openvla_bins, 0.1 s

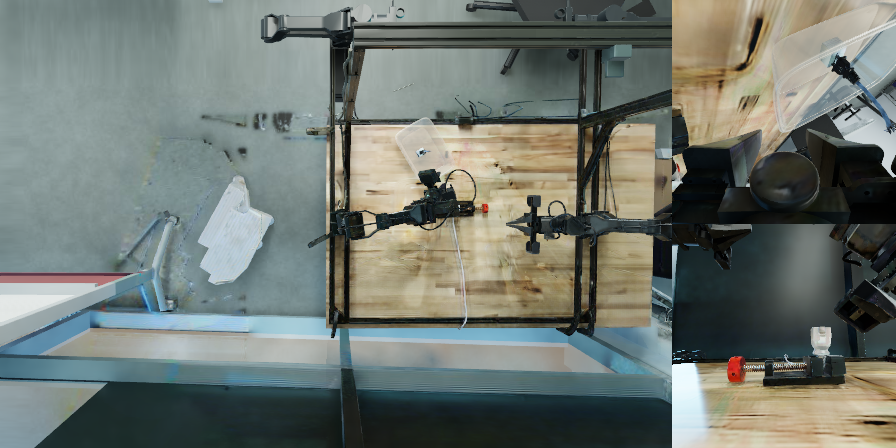R 369 -156 1916, 40 -66 63, -42 -75 -52, 48. Camera 2009, 0 5 -100

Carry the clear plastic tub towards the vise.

127 126 133 128 128 128 150
